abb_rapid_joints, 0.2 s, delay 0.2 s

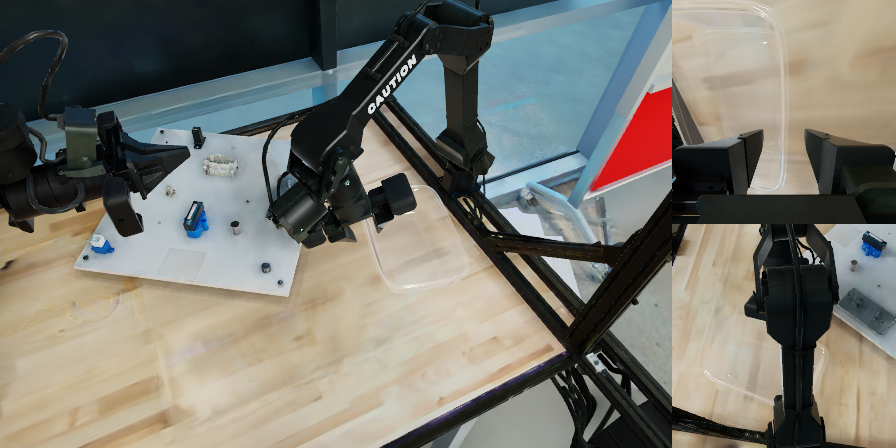R joints 14 107 76 -78 -2 116, 249 71 86, -34 -5 -94, 92 -22 -32, 37. Camera 513 516 711, -28 -59 -76, -91 42 0
MoveAbsJ [14.3,107.3,75.9,-78.3,-1.8,116.4], vmax, fine, tool0;
g_MoveTo 37.2;

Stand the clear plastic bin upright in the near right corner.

MoveAbsJ [14.0,107.7,70.4,-73.0,-2.0,116.4], vmax, fine, tool0;
g_MoveTo 37.9;
